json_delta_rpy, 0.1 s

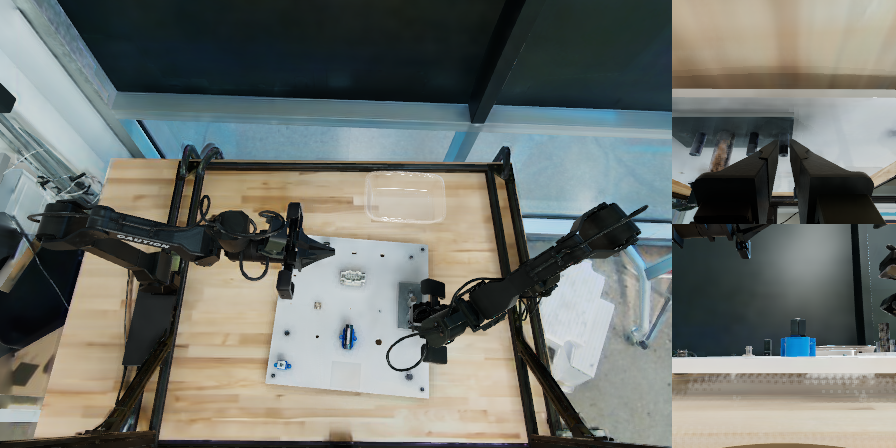R 292 104 52, 50 -4 -86, 7 100 -1, 10. Camera 482 304 1059, 0 -42 -91, -100 -1 1

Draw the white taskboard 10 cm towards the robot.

{"arm": {"position": {"x": -8.1, "y": -0.5, "z": 0.6}, "grip": 0.00}}
